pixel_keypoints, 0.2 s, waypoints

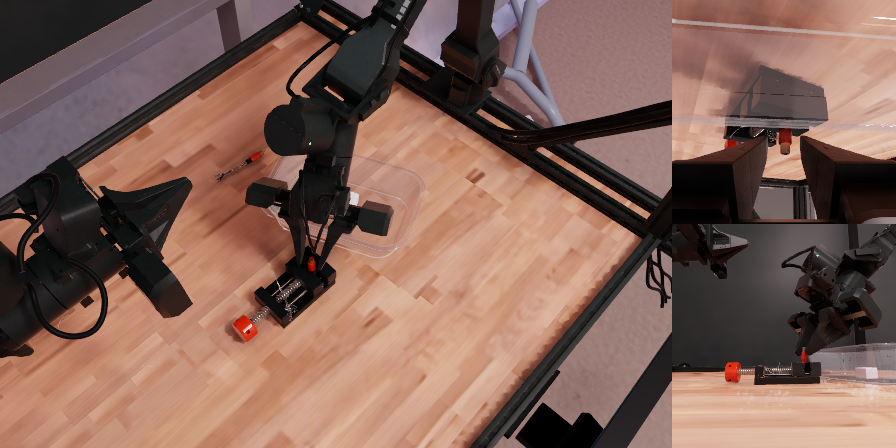R -33 45 787, -18 94 28, 96 23 -15, 25. Camera 735, 0 -55 -83

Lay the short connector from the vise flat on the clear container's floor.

R492423502462546502491557502
